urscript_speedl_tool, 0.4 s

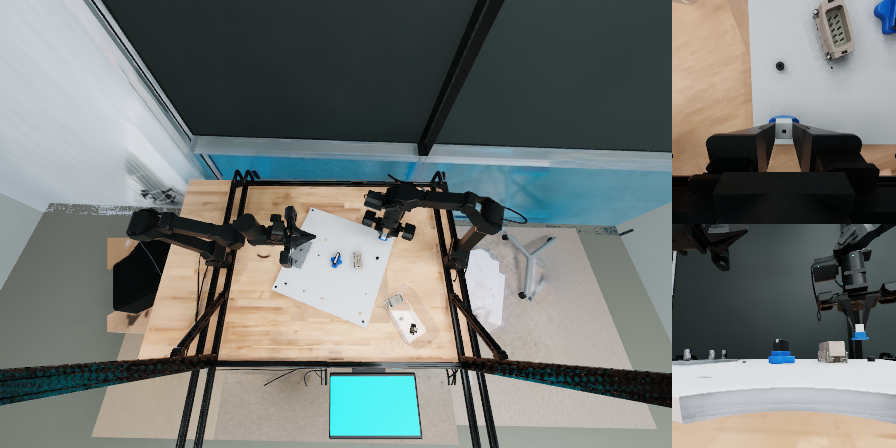R 188 917 380, -6 99 -16, -93 0 36, 16. Camera 1029, 0 91 42, 100 0 0

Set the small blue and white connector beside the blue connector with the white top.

speedl(in_tool([0.213, 0.108, 0.035, -0.04, 0.01, 0.20]), a=5)
rq_move(255)
